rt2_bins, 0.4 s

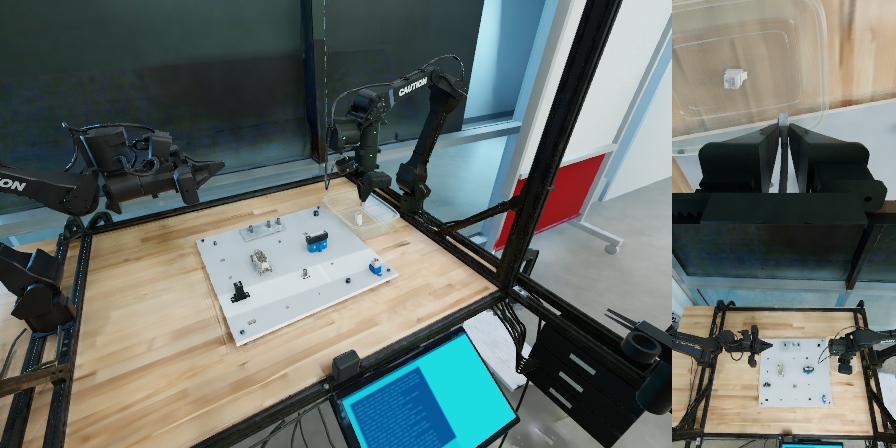R 192 13 122, 7 6 -100, 14 99 7, 8. Camera 640 670 536, -41 -74 -53, -88 48 0

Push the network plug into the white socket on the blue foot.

0 142 161 129 138 117 138 255
